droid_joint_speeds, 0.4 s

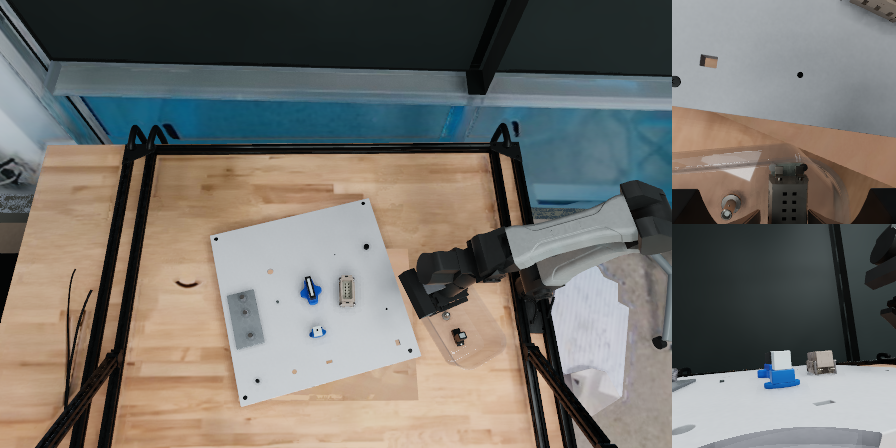R joints 6 70 39 -40 -2 -17, 206 15 38, 31 7 -95, 40 -92 6, 40. Camera 452 307 1060, -2 -41 -91, -100 1 2

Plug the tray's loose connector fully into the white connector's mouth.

[0.00, 0.00, 0.00, 0.00, 0.00, 0.00, 0.46]
